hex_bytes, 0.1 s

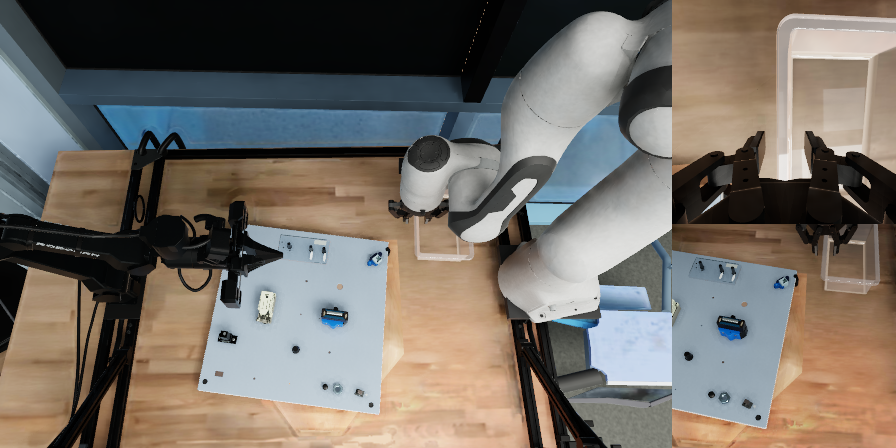R 199 1010 455, 11 99 8, 99 -10 -4, 36. Camera 1070, 1 92 40, 100 -1 0

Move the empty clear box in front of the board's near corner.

8027FD78B80080080093A
